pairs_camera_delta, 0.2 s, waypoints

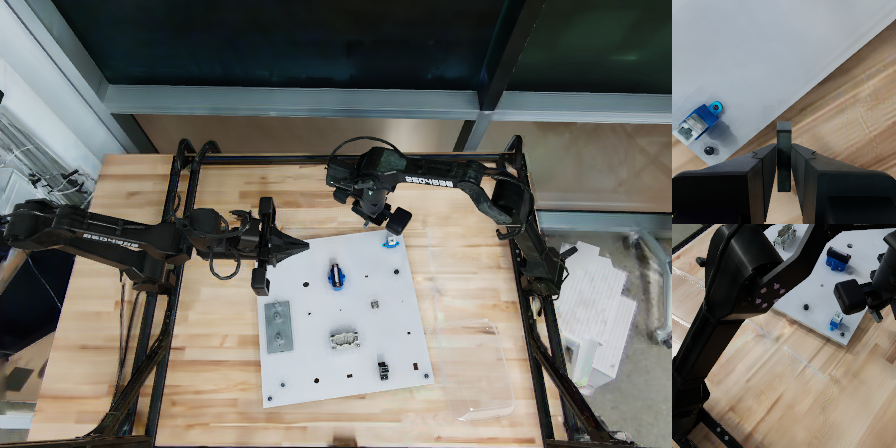R 84 -11 1074, 1 42 91, -84 -49 24, 10. Camera 1047, -2 -41 -91

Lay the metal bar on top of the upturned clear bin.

position x=+18 y=+25 z=-29 rotation rx=-0.1 ry=-1.2 rz=-1.6 grip=-9
